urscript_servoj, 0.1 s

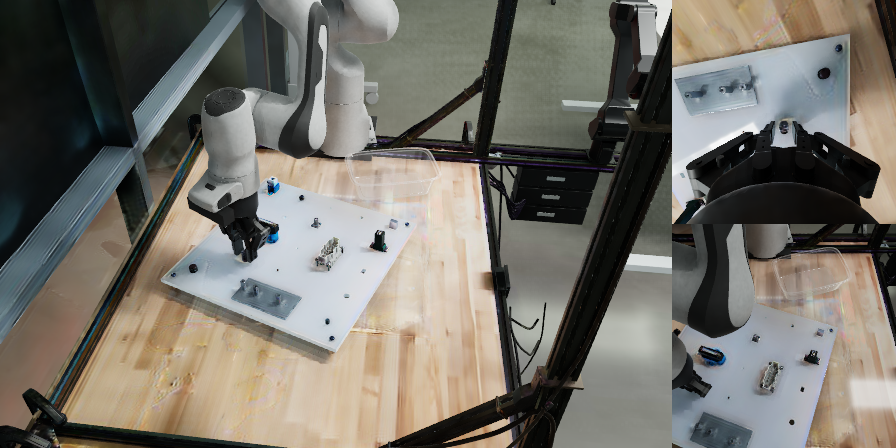R joints -1 19 -13 -135 10 153 -38, 492 -135 57, 0 0 -100, -50 -87 0, 28. Camera 1344 152 843, -77 -9 -63, -12 99 0
servoj([-0.0200, 0.3363, -0.2295, -2.3552, 0.1750, 2.6764, -0.6556])
rq_move(171)

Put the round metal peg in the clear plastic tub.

servoj([-0.0202, 0.3375, -0.2293, -2.3543, 0.1750, 2.6764, -0.6556])
rq_move(255)
